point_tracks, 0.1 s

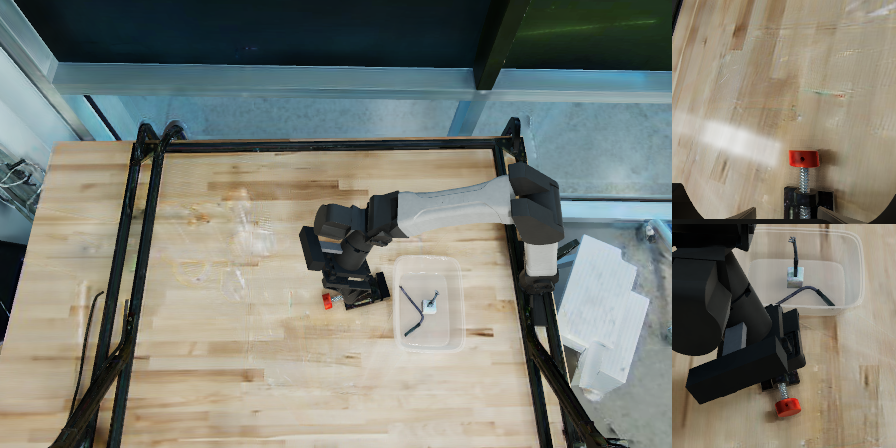R 25 139 1031, -40 70 58, -23 -70 68, 52. Camera 1076, 0 -40 -92
0: (373.2, 251.6, 0.961)
1: (352.2, 303.5, 1.007)
2: (343.6, 276.7, 1.055)

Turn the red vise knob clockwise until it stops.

0: (360.4, 249.6, 0.987)
1: (335.7, 303.2, 1.011)
2: (326.5, 278.8, 1.066)
